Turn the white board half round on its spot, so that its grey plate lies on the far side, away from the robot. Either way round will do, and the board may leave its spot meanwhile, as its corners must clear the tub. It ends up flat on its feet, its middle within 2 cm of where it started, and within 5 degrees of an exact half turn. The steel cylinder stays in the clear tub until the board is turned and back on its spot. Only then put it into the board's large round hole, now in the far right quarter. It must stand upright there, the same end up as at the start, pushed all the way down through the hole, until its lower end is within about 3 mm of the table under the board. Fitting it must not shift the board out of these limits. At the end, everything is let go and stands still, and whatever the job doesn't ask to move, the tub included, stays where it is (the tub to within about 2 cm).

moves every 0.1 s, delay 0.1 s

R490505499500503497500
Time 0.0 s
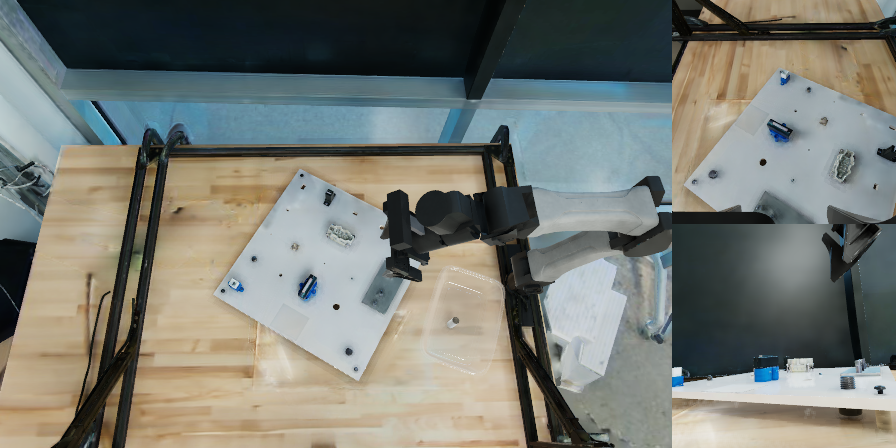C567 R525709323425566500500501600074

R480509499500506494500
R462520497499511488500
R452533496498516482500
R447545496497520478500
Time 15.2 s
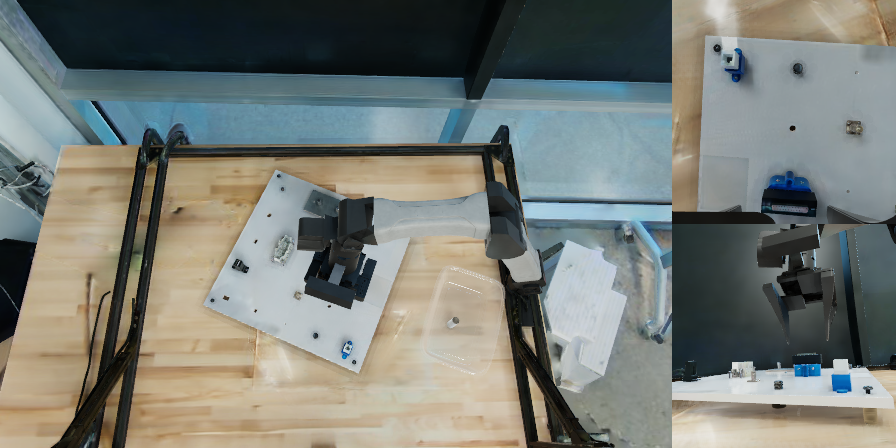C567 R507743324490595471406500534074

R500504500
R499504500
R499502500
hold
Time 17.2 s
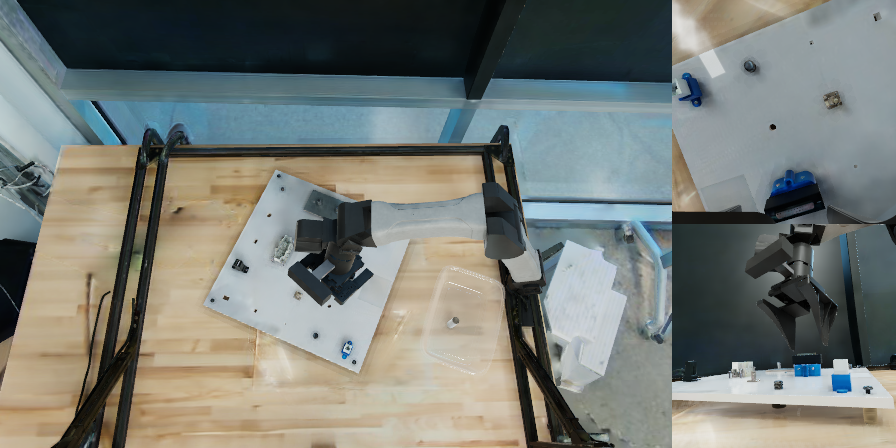C567 R507746325482597482441504580074

R497486505503577503500
R498489506503578502500
R499492506503579502500
R500493506502579501500
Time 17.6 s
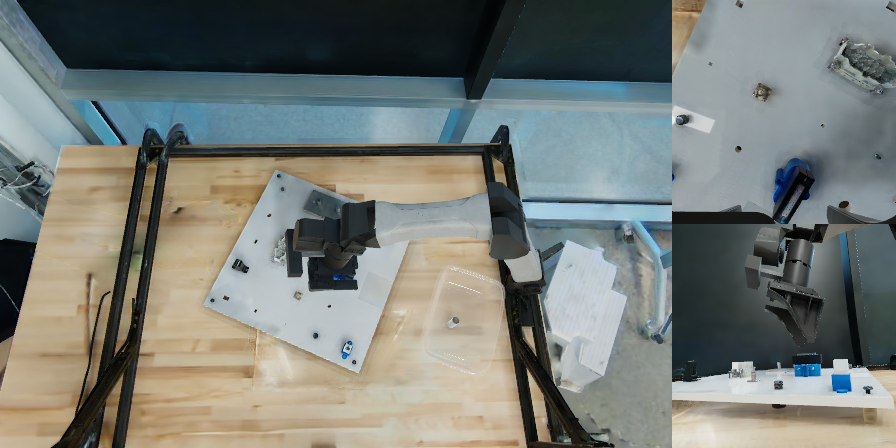C567 R506745326476597498501502600074

R499494506502579501500
R500497505502579500500
R503503506501579498500
R507510506500579496500
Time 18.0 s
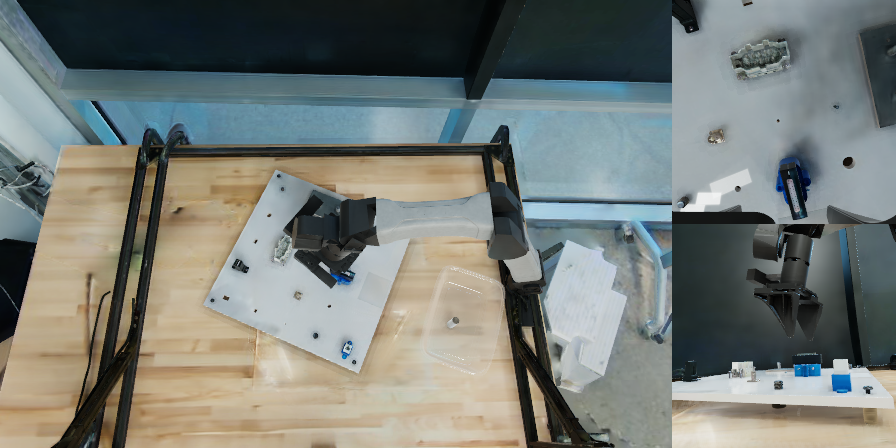C567 R504741327481597518575503566074

R509512506500579495500
R509509505500573496500
R508507505500567497500
R509505505501554497500
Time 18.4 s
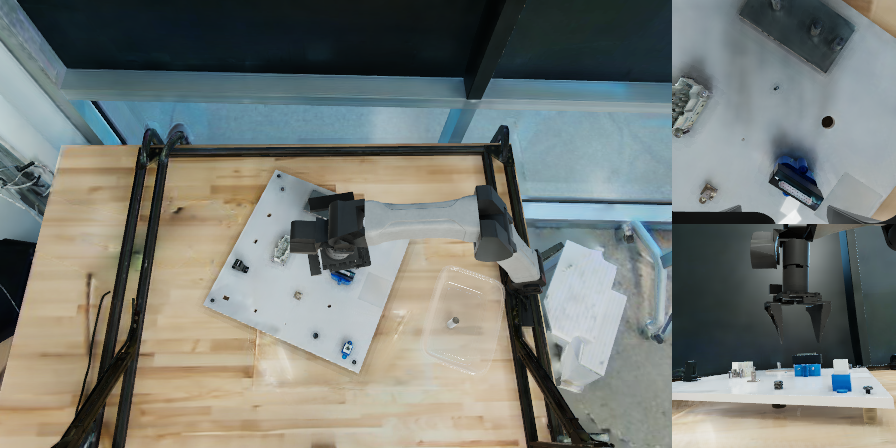C567 R505744326497597523600501509074

R507504505501543497500
R506505505501531497500
R505505505501522498500
R505504504501514498500
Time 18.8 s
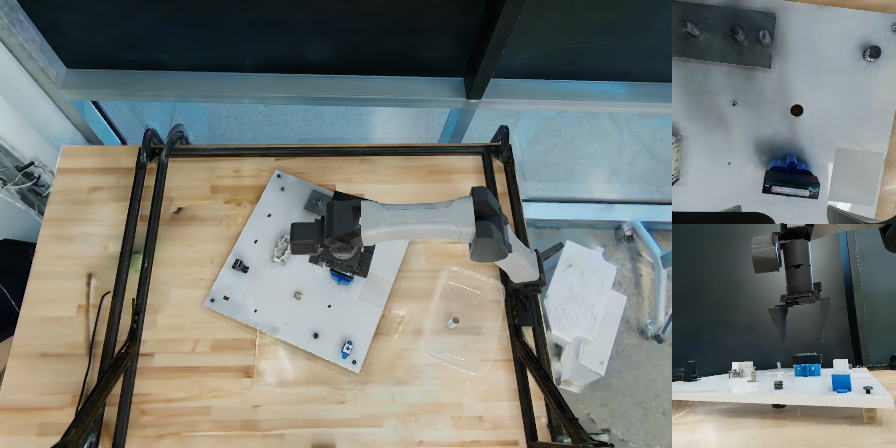C567 R506744327507597522595501469074

R504504503500508498500
R504504502500504497500
R504504502500502497500
R504504502
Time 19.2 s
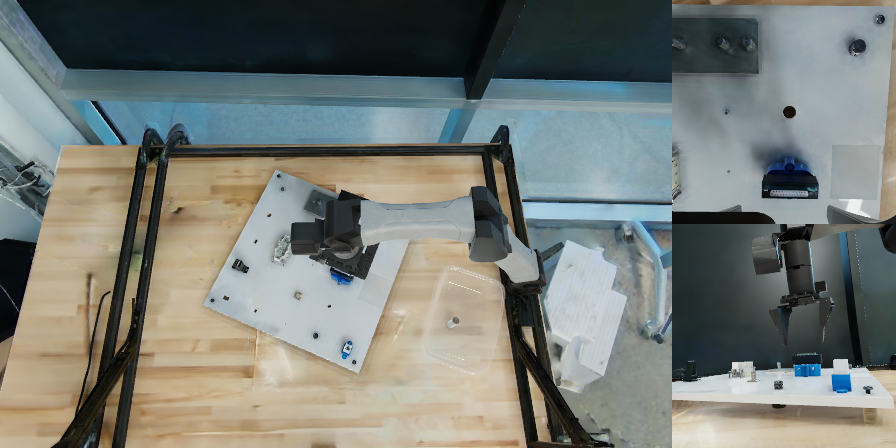C567 R506744327509597522592501461074

R503504501
R502503501
R502502500
hold
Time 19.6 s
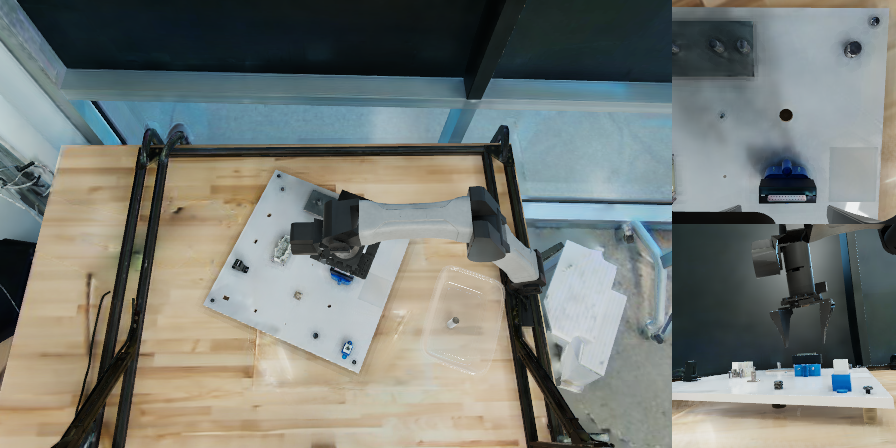C567 R507745327511597522592499460074

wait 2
R501510501
R502518501
R502523502
R499518502
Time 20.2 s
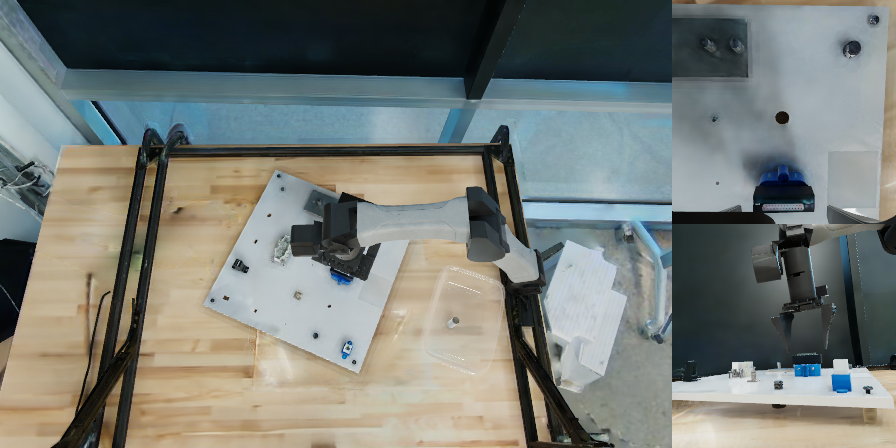C567 R508749328514597522591496460074

R495513501499499505500
R494510501499499505500
R495508500500499504500
R493503500500499505500
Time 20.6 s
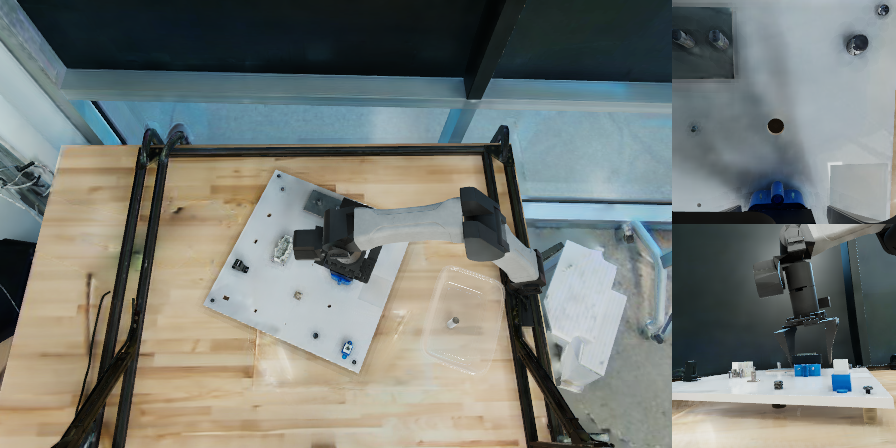C567 R509755328515597521591495459074

R494503500500499505500
R496505500500499503500
R497504500500499503500
R496501500500499503500
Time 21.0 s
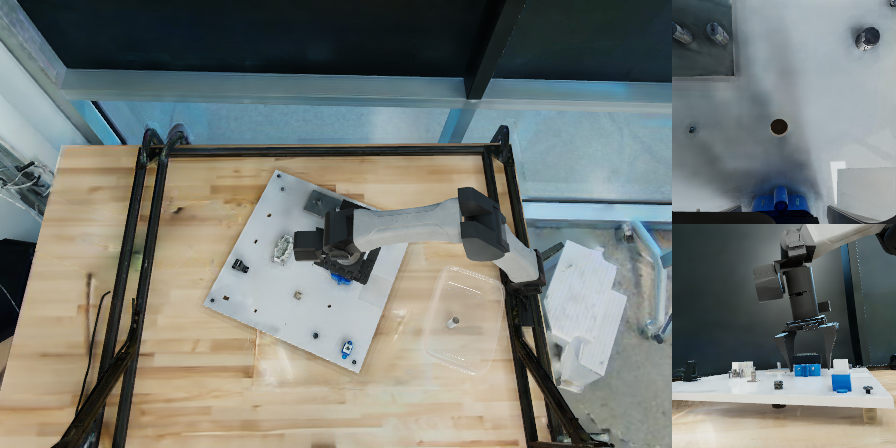C567 R508757328513597521591497459074

R498500500
R498499500
R499498500
hold
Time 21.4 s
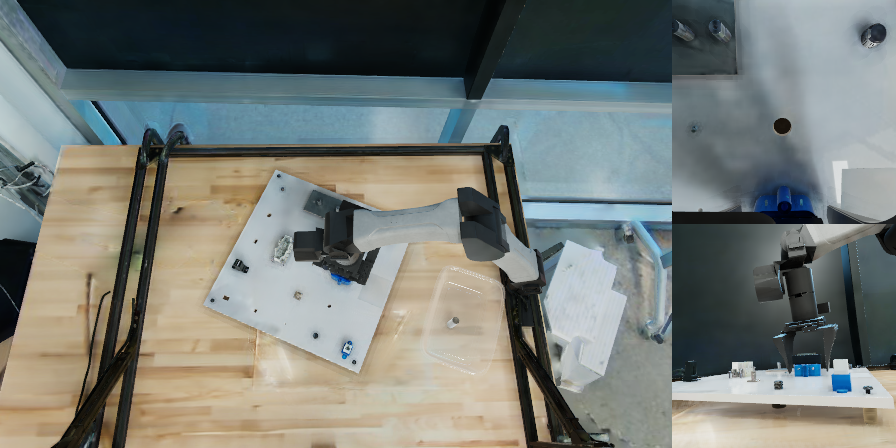C567 R508758328512597521591497459074

hold
R499498500
R499497500
R499496500
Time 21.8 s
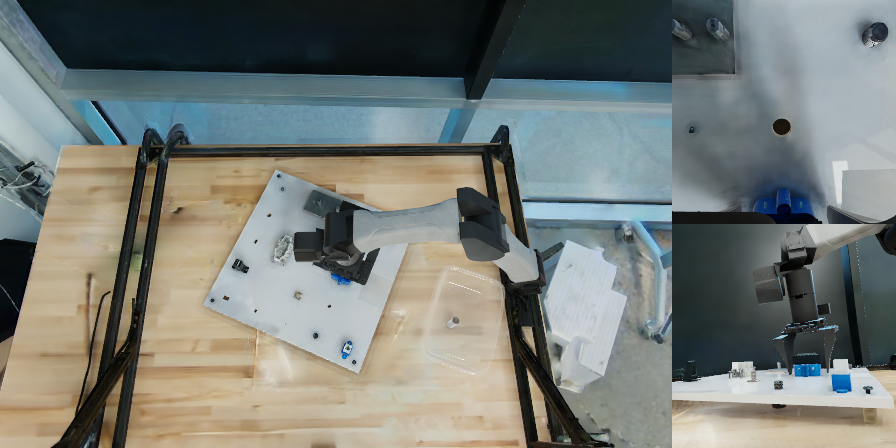C567 R508759328512597521591498459074

R499496500
R499495500
R499495500
R499495500
